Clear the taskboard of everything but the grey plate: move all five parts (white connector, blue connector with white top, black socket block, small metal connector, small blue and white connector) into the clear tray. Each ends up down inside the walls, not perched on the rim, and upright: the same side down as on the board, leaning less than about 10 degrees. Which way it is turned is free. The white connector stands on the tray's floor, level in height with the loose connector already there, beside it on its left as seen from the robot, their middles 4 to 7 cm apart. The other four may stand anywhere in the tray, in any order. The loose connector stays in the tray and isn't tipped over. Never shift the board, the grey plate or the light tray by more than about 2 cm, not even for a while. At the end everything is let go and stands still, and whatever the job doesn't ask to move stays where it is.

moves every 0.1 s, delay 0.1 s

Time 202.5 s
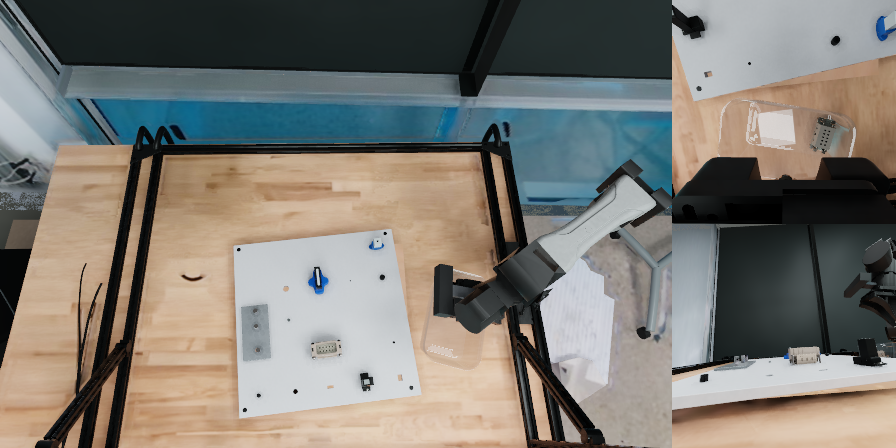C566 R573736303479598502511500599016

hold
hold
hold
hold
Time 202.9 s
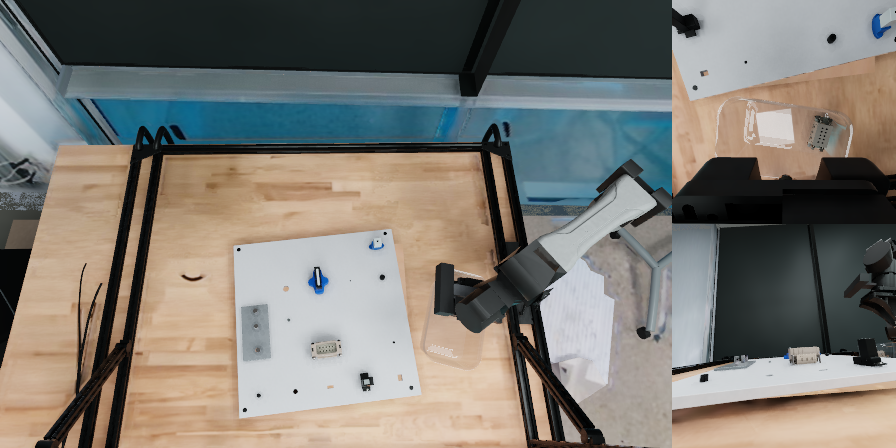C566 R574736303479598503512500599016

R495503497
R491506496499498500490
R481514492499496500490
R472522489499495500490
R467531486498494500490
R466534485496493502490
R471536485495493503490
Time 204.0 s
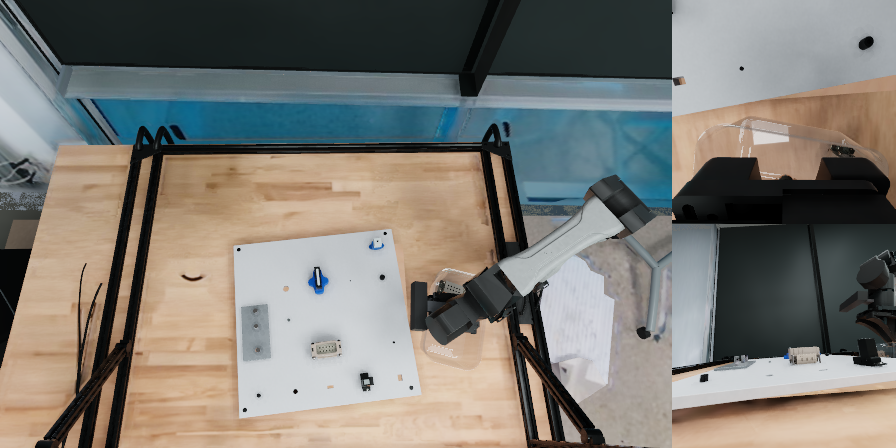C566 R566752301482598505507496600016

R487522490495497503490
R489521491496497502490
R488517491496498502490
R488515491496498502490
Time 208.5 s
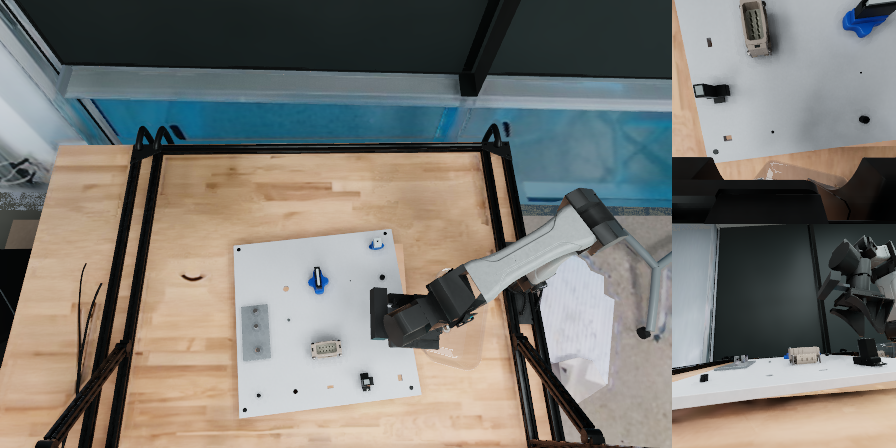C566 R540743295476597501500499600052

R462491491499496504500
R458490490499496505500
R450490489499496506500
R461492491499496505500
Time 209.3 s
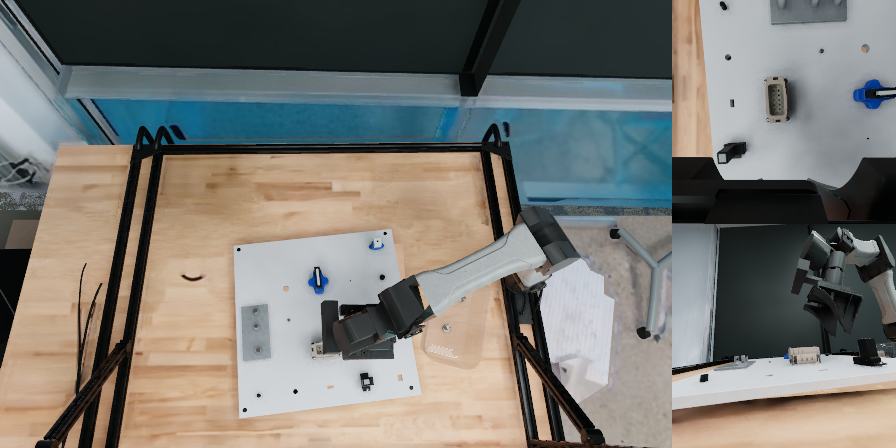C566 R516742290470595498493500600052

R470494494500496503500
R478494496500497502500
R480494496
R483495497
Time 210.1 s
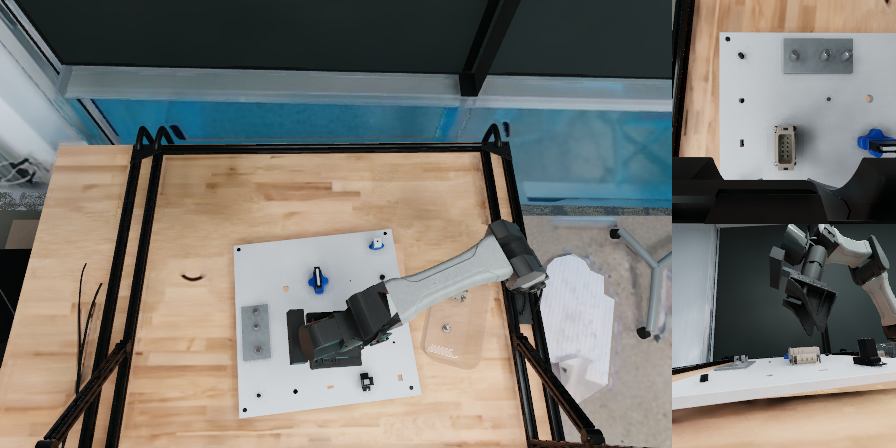C566 R502741287466594496488500599052

R491496499500499500500
R492496500
R496497500
R497497501
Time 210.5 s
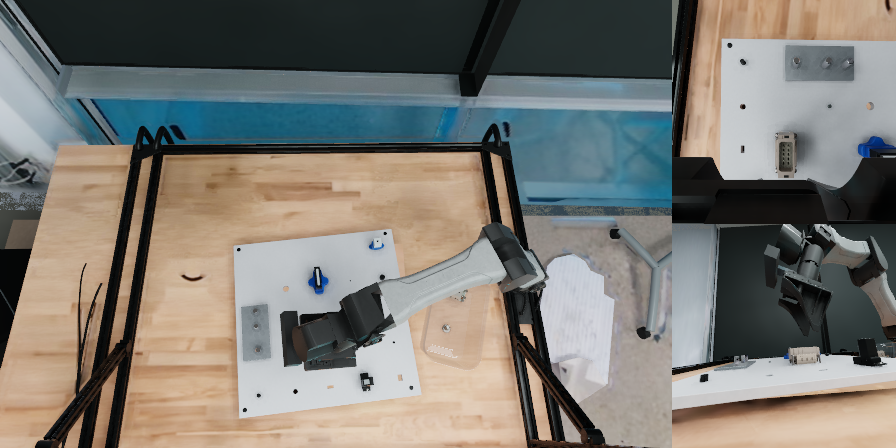C566 R500741286466594496487500599052

R499497501
R499497501
R499496501
R499497501
R499497501
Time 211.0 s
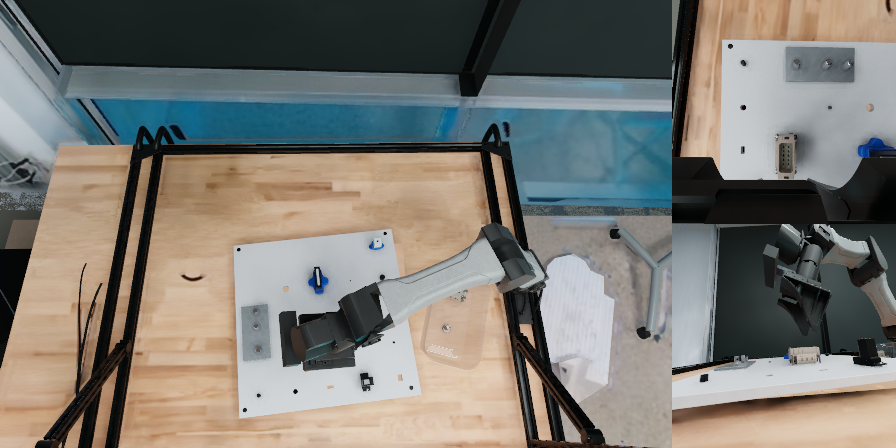C566 R499741286466594496487500599052

hold
hold
hold
hold
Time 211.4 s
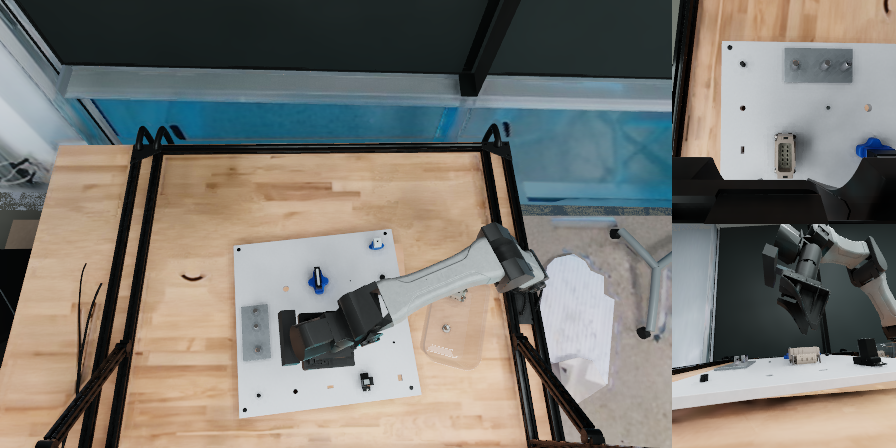C566 R499740287466594496487500599052

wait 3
R498504499
R496509500
R493518499
R491523499
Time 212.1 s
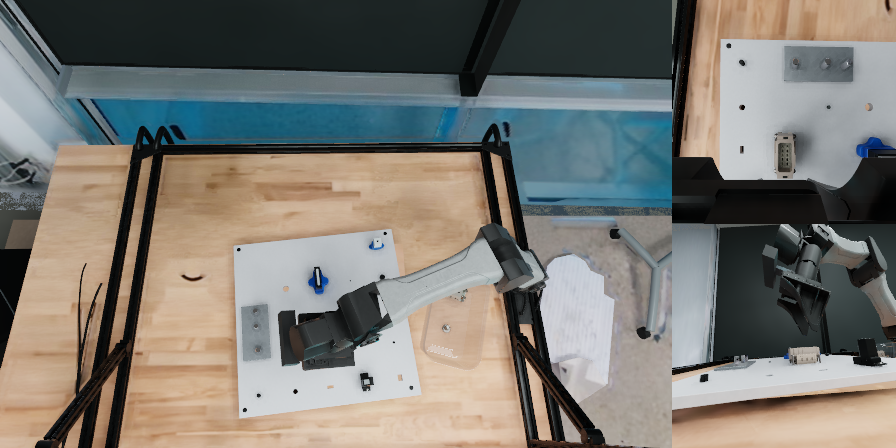C566 R499742287467594496487499599052

R490525499
R491522499
R491519498
R491517497
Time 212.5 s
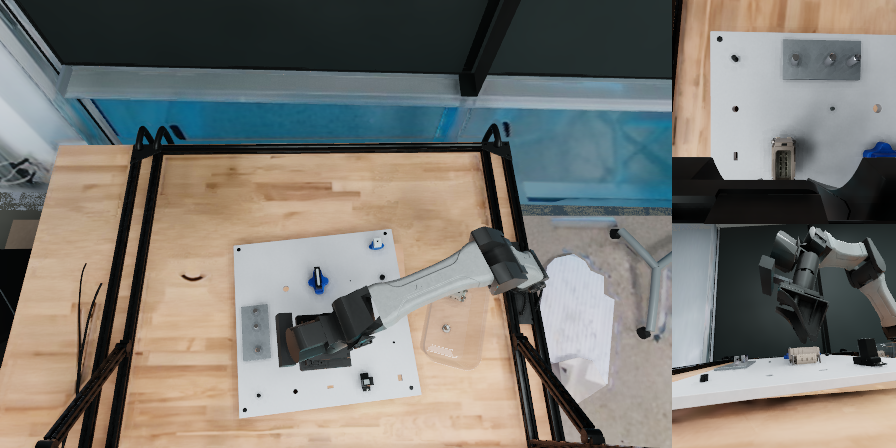C566 R498747287468595497487499599052

R491516497
R492517498
R493517498
R494515499
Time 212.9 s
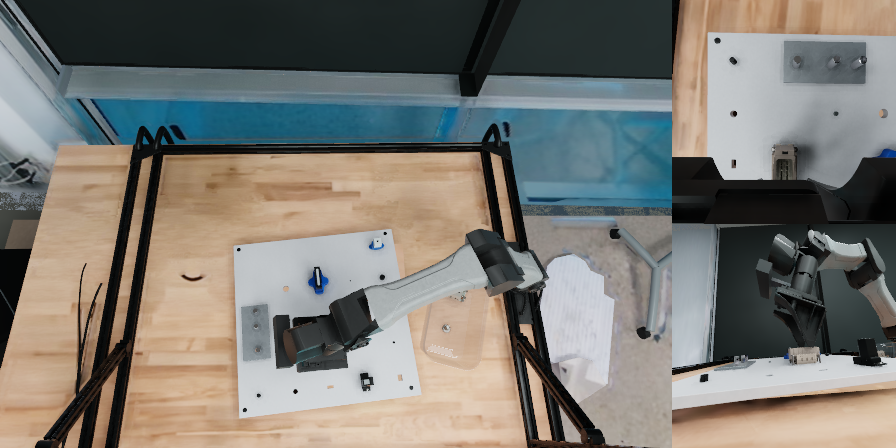C566 R496749287467594496487499599052

R495514499
R495513499
R496511499
R497510499
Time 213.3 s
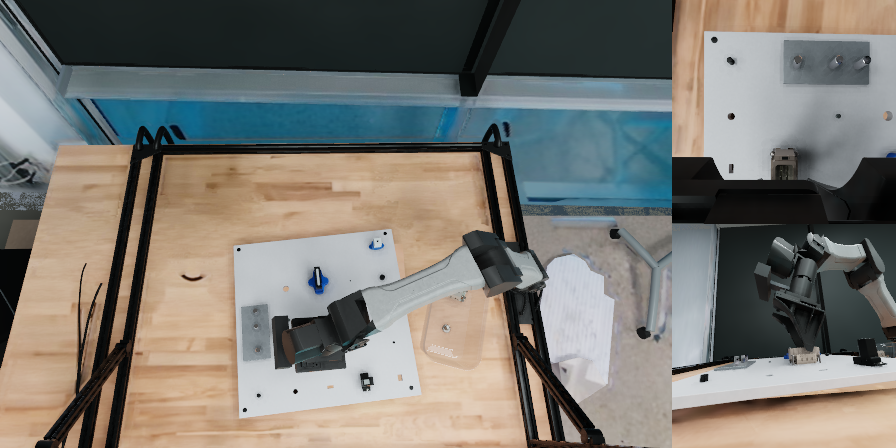C566 R496751287467594496487499599052

R497510499
R497509499
R498509499
R498508500
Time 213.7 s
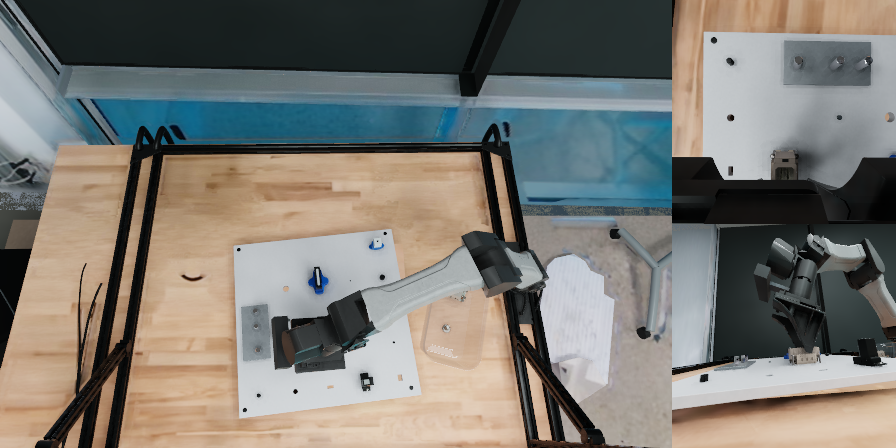C566 R496752287467594496487500599052

R498504500
R497501499
R498499499
hold
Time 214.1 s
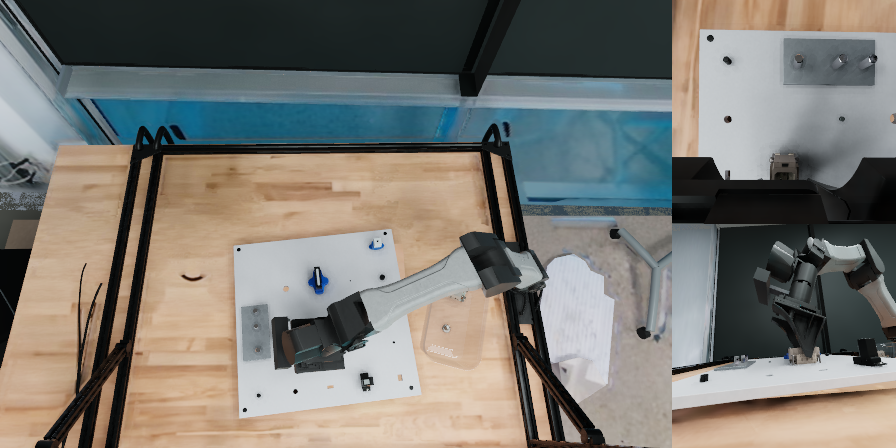C566 R495753286466594496487500599052

hold
hold
R501500500500500499470
R501500500500500499470
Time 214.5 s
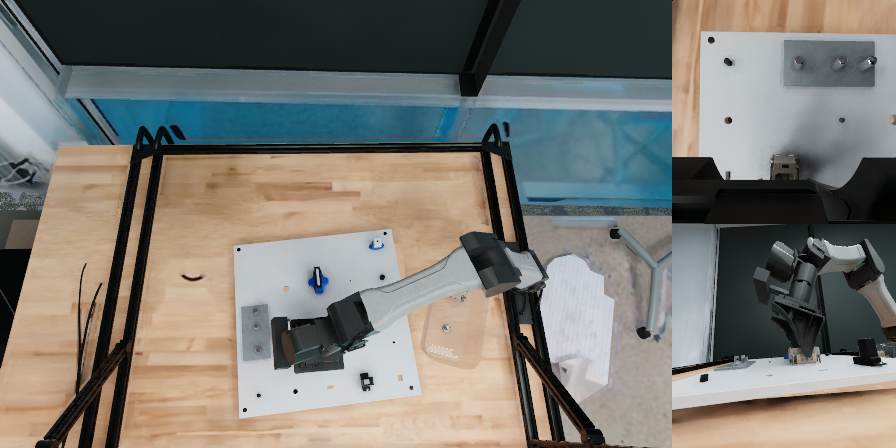C566 R495753286466594496487500599040

R501500500500500499482
R501500501501500500492
R501499501501500500492
R501499501501500500492
R502495501
R503490501
R512476504501501500490
R521462507501502500490
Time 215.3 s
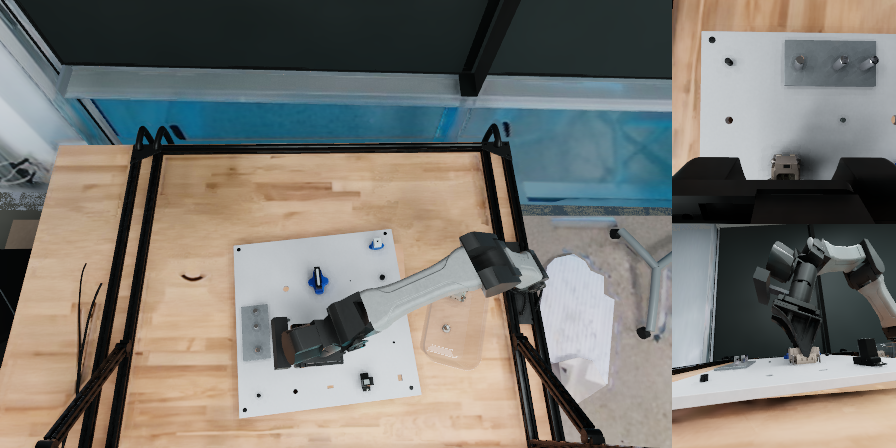C566 R495753286466594495487500599031

R533456512501503500490
R542451515501504501490
R545451516501505503490
R545461516500507503490
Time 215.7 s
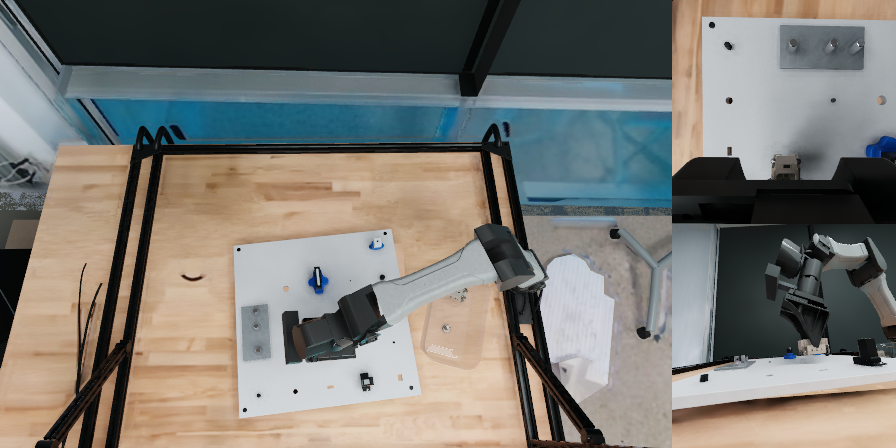C566 R504746290469595496488500599031

R546473517501508503490
R548481517501508503490
R534484511501506504490
R530482509500506506490
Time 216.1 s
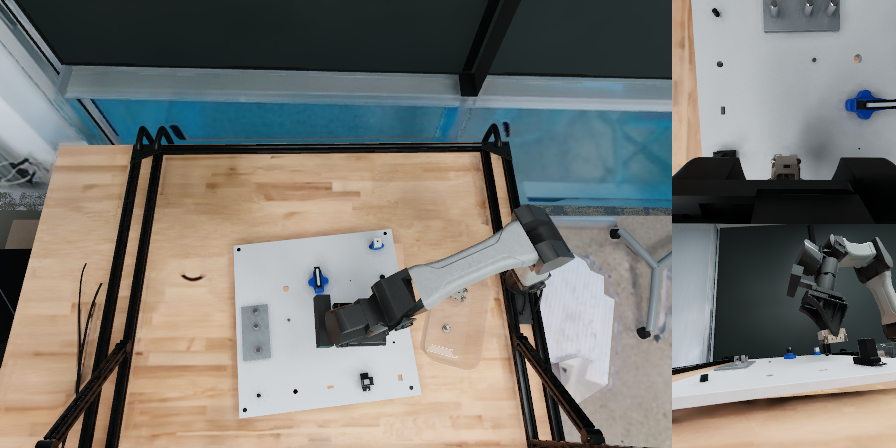C566 R520743296472596500492498600031

R529482509499507508490
R538484513499507508490
R528483509499506508490
R525483508499507509490
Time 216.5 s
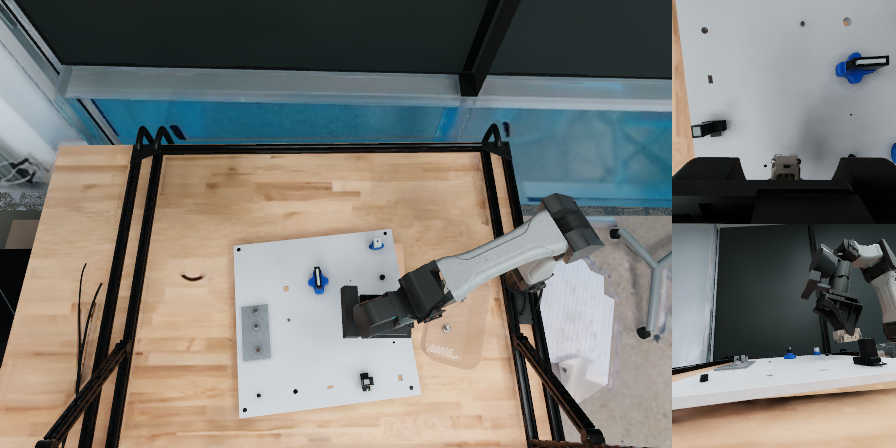C566 R532742300472596502496497600031

R527486509499507509490
R537489513499507507490
R529488510499507507490
R527488510499507507490
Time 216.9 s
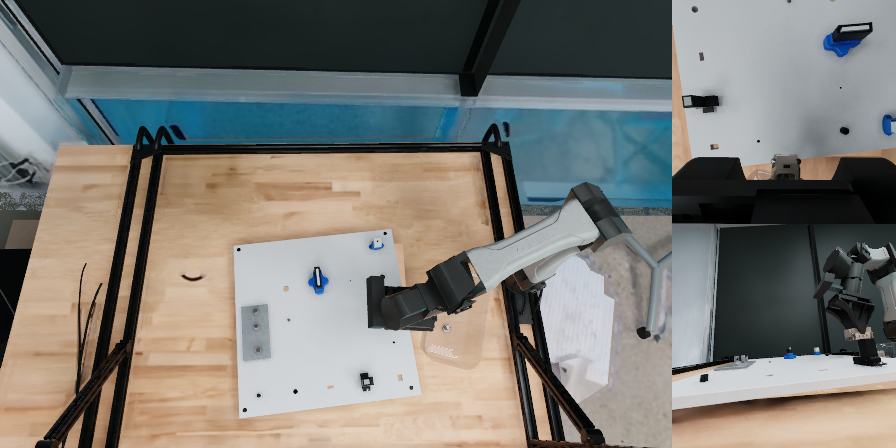C566 R542741303469595502500498600031

R533491512500507506490
R542494516501507504490
R533493513501506504490
R533496514501506503490
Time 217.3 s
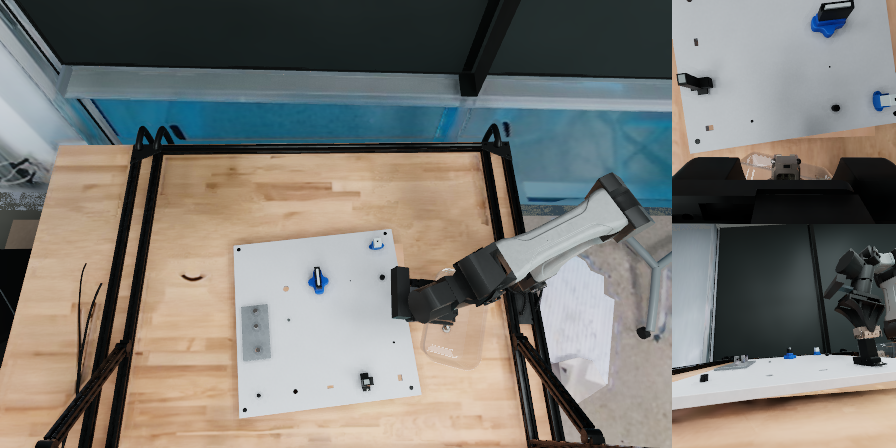C566 R552740305466594503503498600031

R537502515501506502490
R536504515501505502490
R530510513501505502490
R521517510501504502490
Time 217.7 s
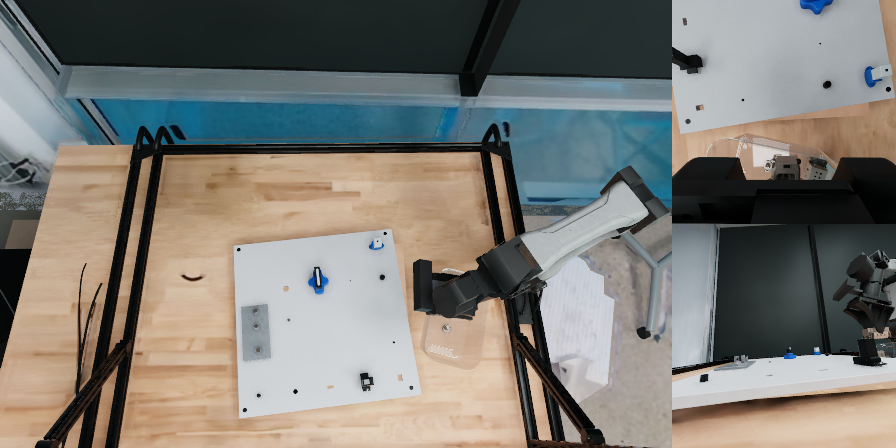C566 R561742308466594504505498600031

R514526507501504502490
R504527503500503504490
R494517499498503507490
R488512496497503509490
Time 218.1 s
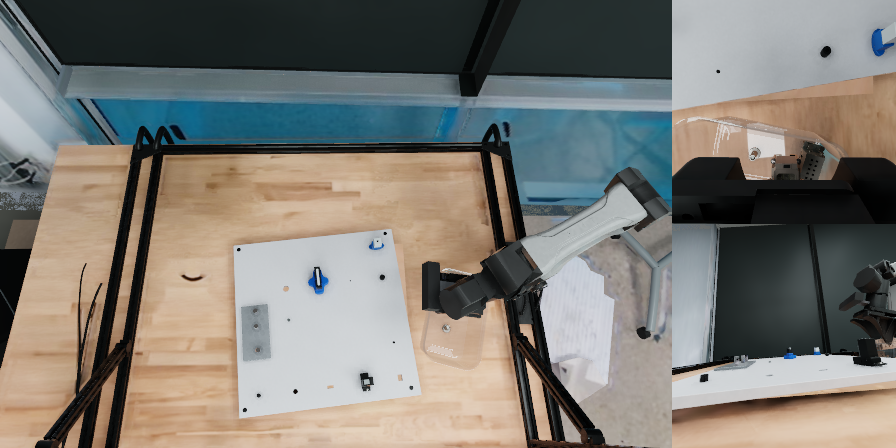C566 R568751311472596507506494600031

R486510495497503509490
R488511496498503508490
R490508498498503507490
R491507498499503506490
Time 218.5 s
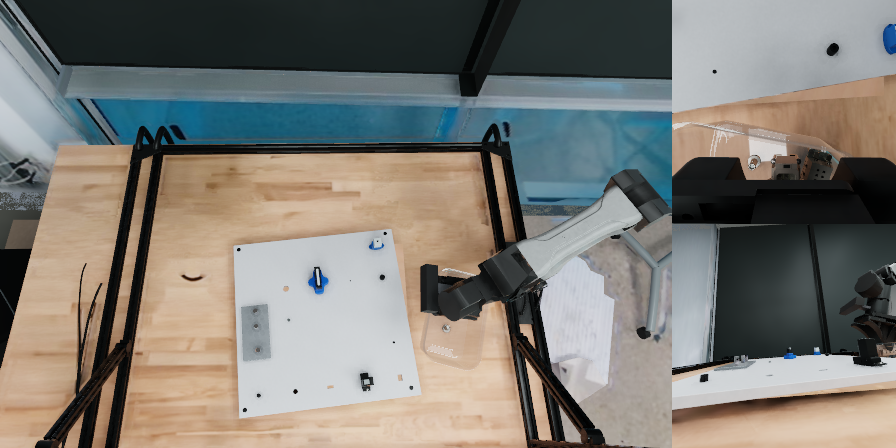C566 R566755311469595506506496600031

R491507498499503506490
R492508498499502505490
R493508500499503505490
R494506497498502504490
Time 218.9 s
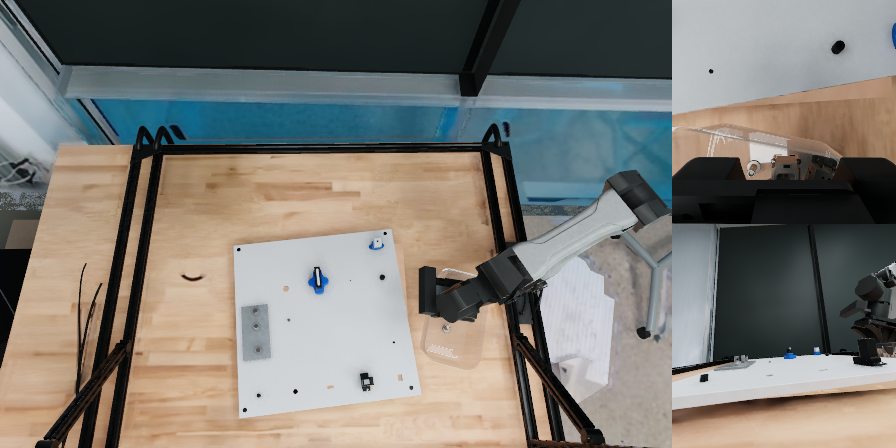C566 R566758310469595505506496600031

R495504495496501504490
R496502495496501504490
R496501496497501503490
R497500496497501503490
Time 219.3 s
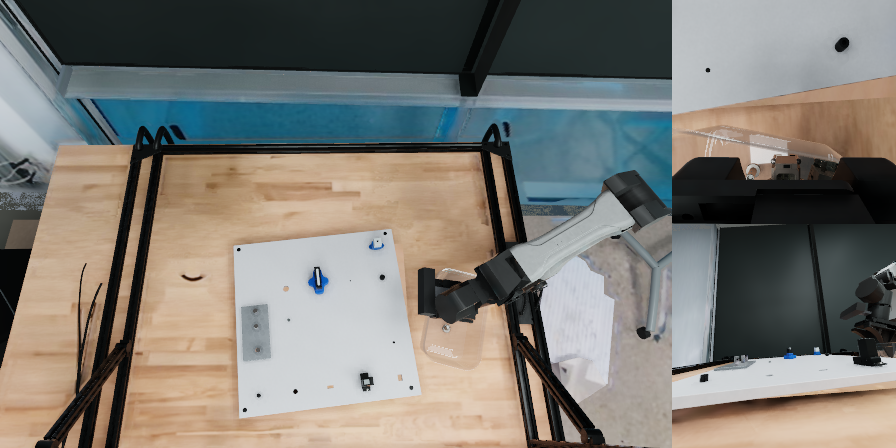C566 R566759310468595505506497600030

R496499496497501503490
R496499497497501503490
R497499497497501503490
R497499498498501503490
R498499498498501503490
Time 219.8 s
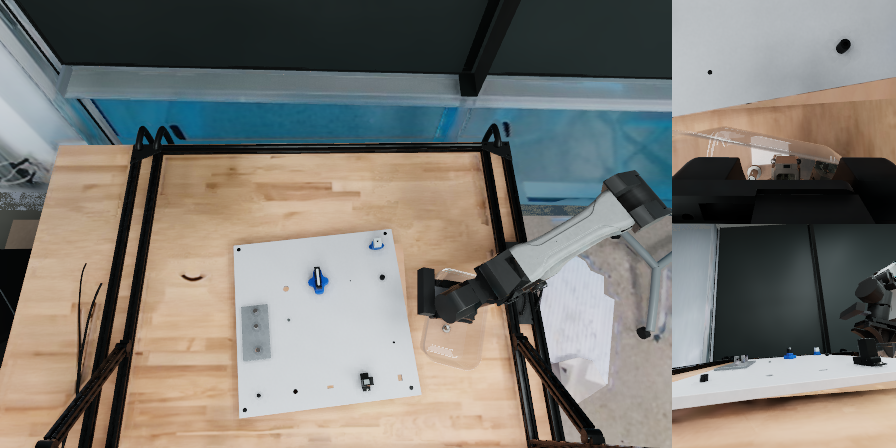C566 R565759310467594504506498600030

R499499499
hold
hold
hold
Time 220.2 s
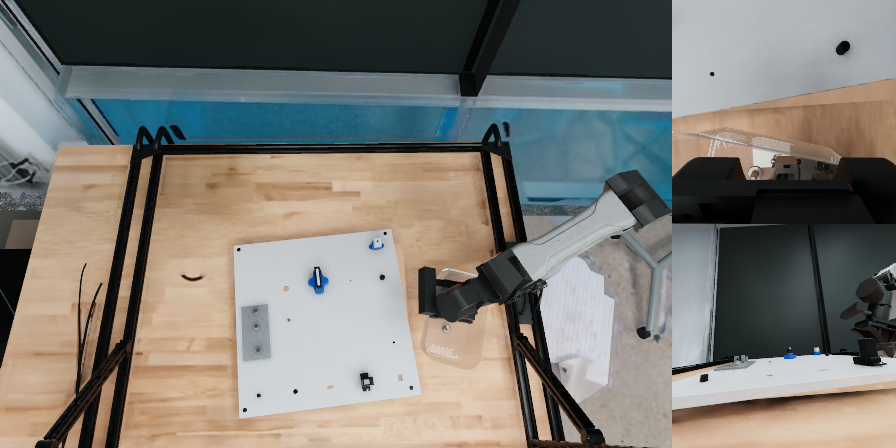C566 R565760310465594503506499600030

hold
R500499499500501500514
R500499500500500500511
R500499500500500500509
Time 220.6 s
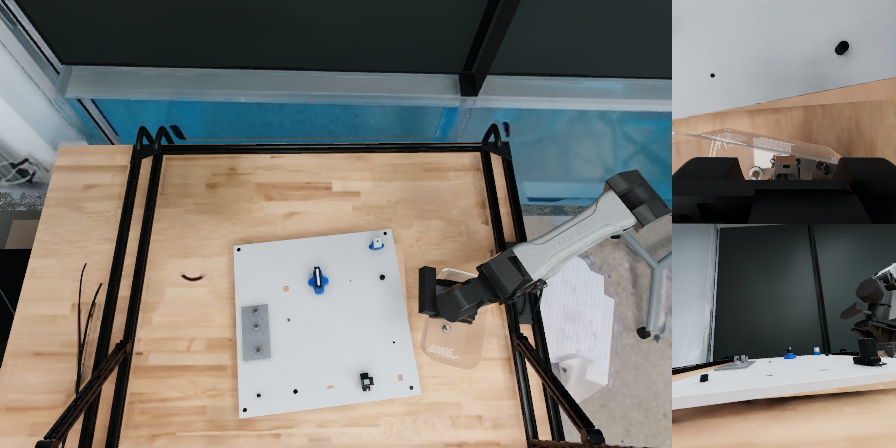C566 R565759309465594503507500600045

hold
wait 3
R501493500
R502487500
R500472501
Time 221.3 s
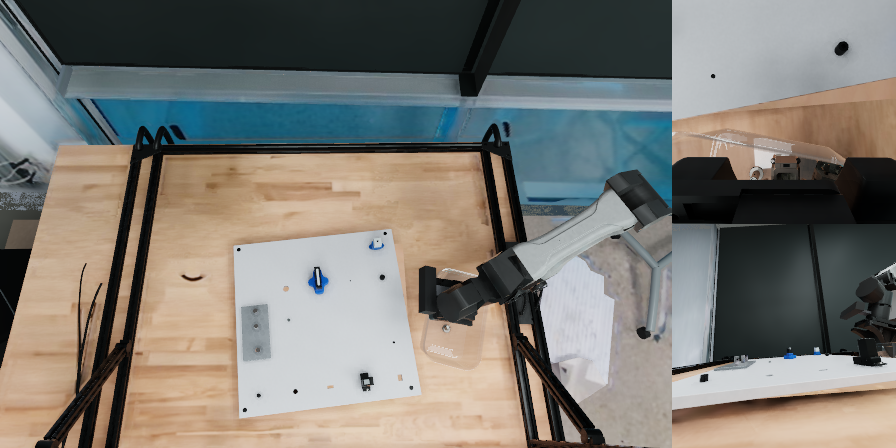C566 R565759309464593503507500600039

R498458502
R484453506501499499528
R474456512502498498528
R469474516504496497517
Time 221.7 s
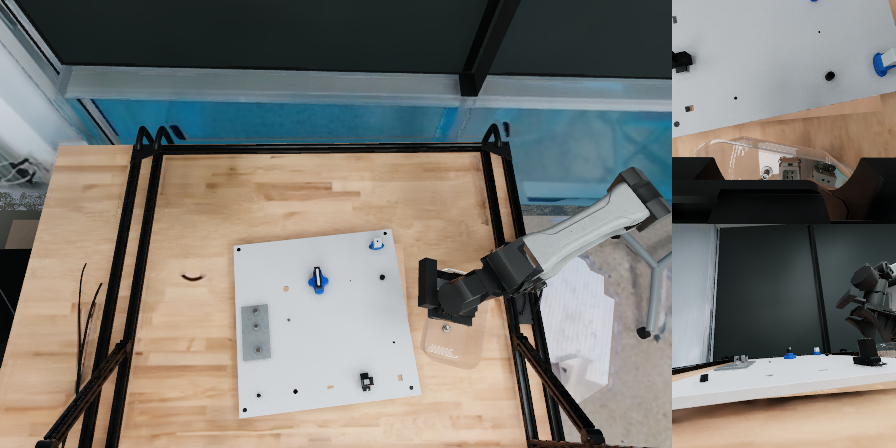C566 R557744309459591501510504599070

R469490516505493495500
R469499514504491495500
R475499509503491497500
R467496506501491501500
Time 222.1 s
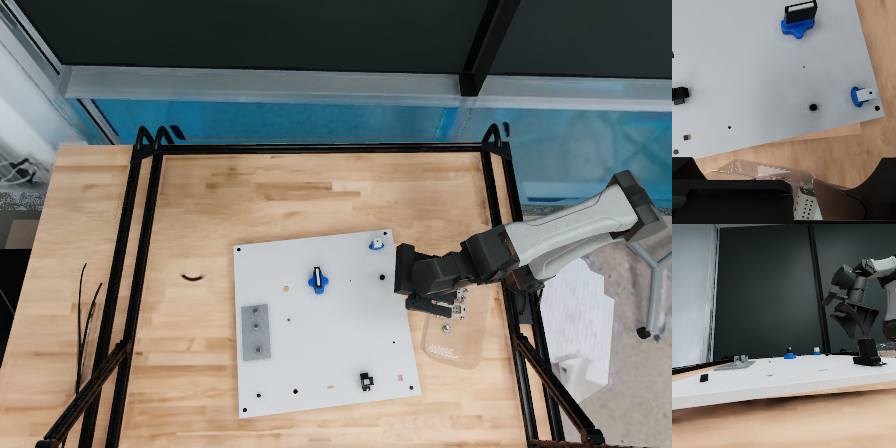C566 R548742315463593503509500600068

R460495505501490503500
R450495508501491505500
R457496506501492505500
R457496506500492505500
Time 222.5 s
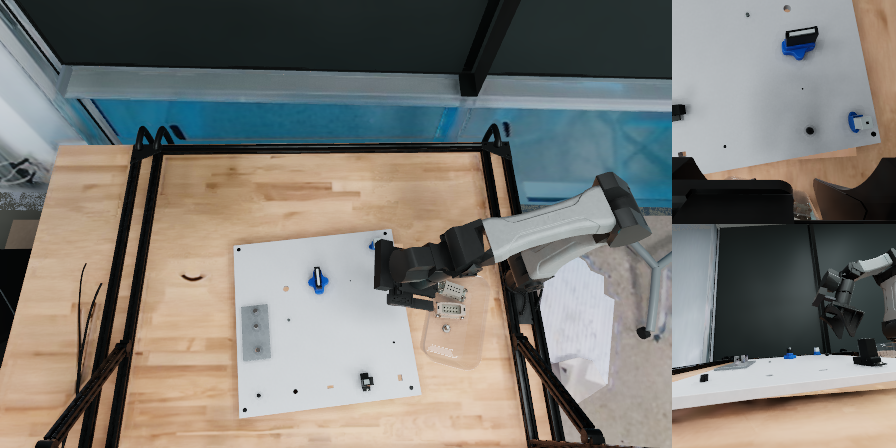C566 R537742317461592501504500600068

R455496506500492505500
R448497508501492505500
R456498506501493505500
R457498506501492505500
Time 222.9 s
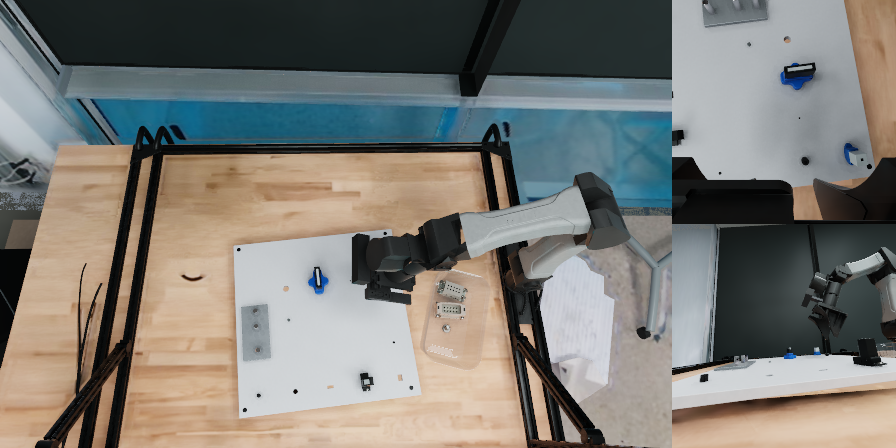C566 R525741320458591499500501600068

R456498508501492504500
R450498510501492505500
R457499508501493504500
R462500507501493504500
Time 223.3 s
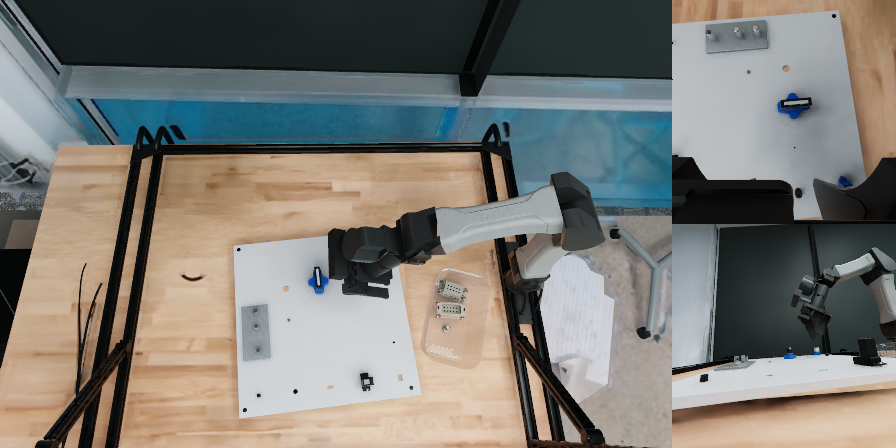C566 R512740322454589497496501600068

R467500505501494503500
R468501506501494503500
R471502506501495502500
R475502505501495502500
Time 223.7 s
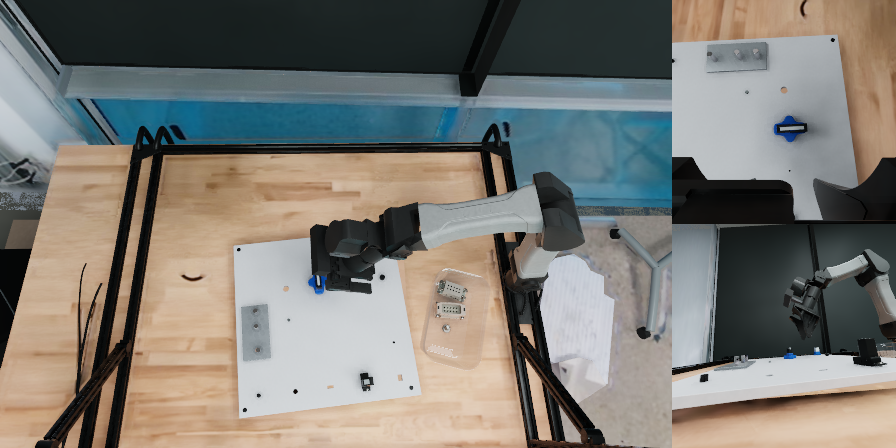C566 R505740324452588496493501600068

R479503504501496501500
R484503503501496501500
R485504503501496500500
R485504504501496500500
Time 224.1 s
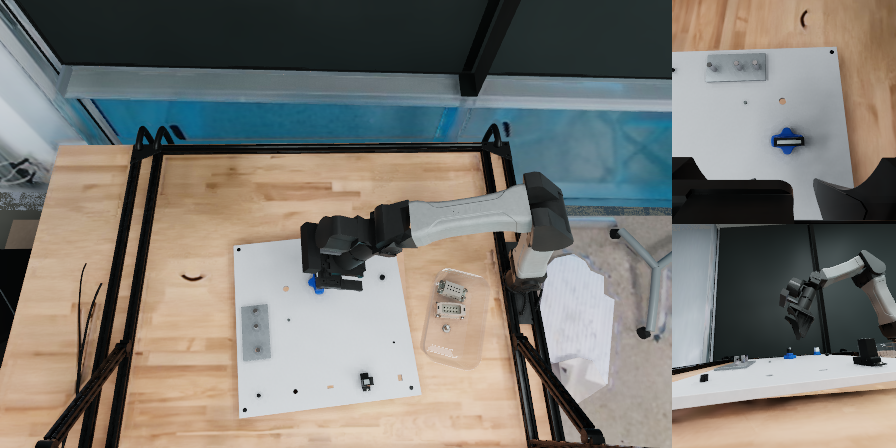C566 R501739325451587495491501600068

R484504504501497500500
R485505504501497500500
R488506503501497500500
R491506503501497499500
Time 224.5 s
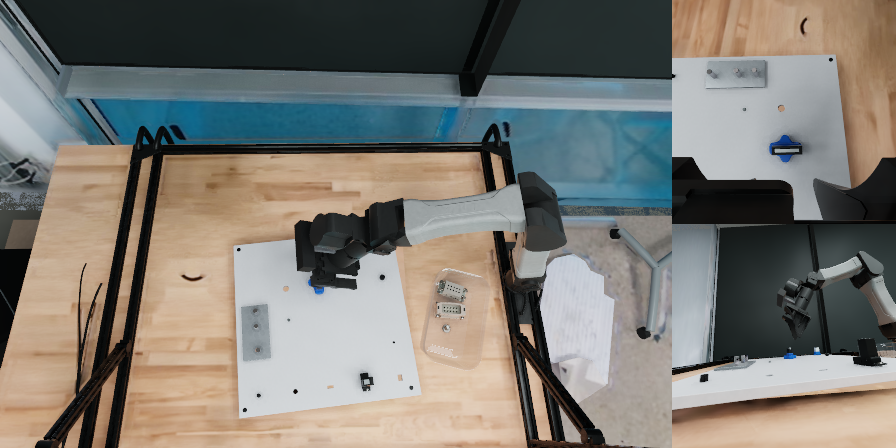C566 R497739325450586494490501600068

R493506503
R493505503
R494506502
R494506502
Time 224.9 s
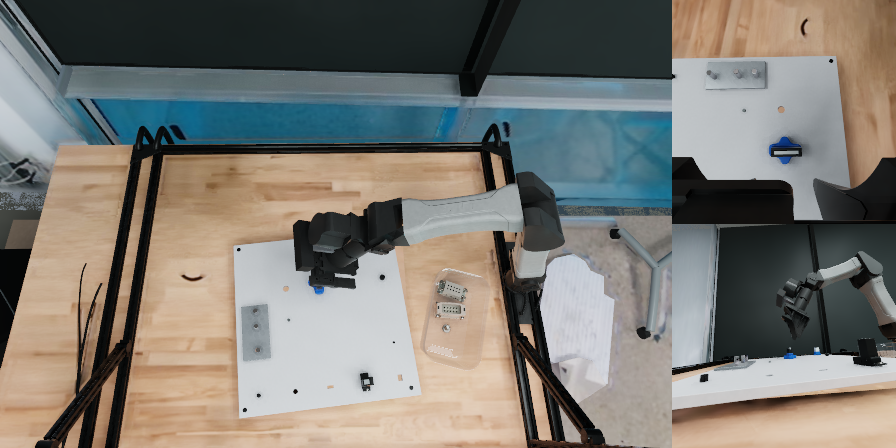C566 R497739325450586494489501599068

R496505502
R498503502
hold
hold
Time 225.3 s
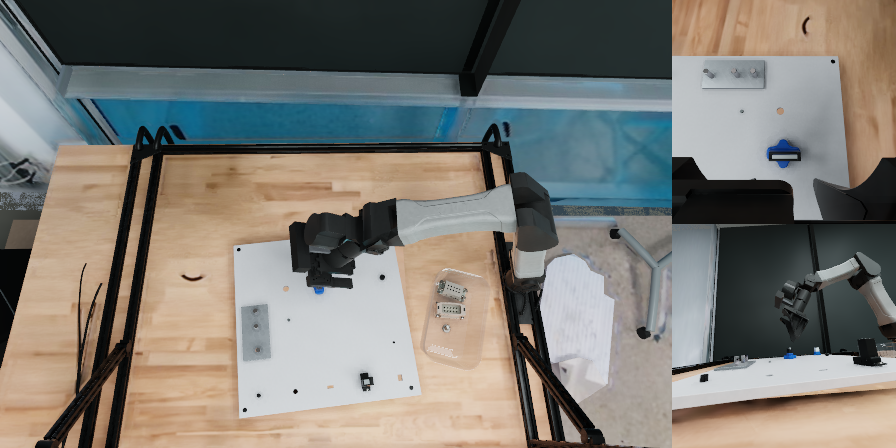C566 R496740326450587494488500599068

hold
hold
R501501499
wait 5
R499505499
R497510499
R492517498
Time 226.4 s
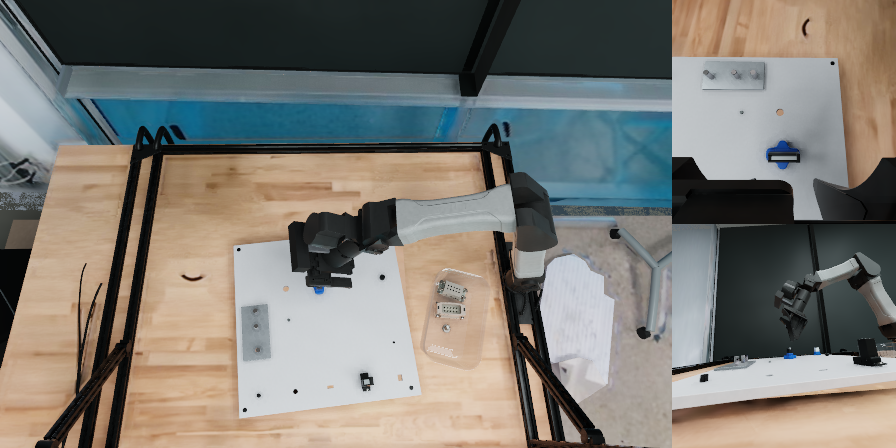C566 R495741326451587494488500599068

R489520498
R486519498
R486513498500500503500
R487509498500500504500
